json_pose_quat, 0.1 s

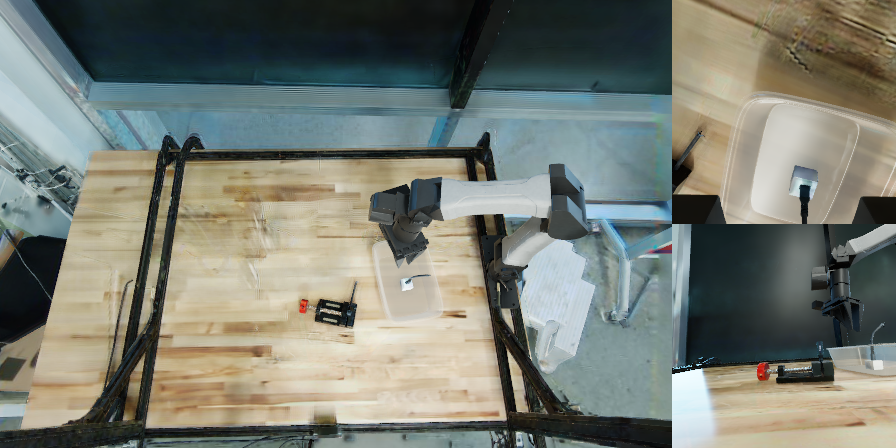R 269 5 116, 9 5 -99, -93 -36 -10, 25. Camera 448 308 1067, -2 -39 -92, -100 1 1
{"arm": {"position": [0.269, 0.005, 0.116], "rotation": [0.045, -0.825, 0.563, -0.022], "gripper": 0.025}}

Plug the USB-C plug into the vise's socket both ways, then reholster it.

{"arm": {"position": [0.257, 0.009, 0.095], "rotation": [0.040, -0.784, 0.616, 0.062], "gripper": 0.026}}
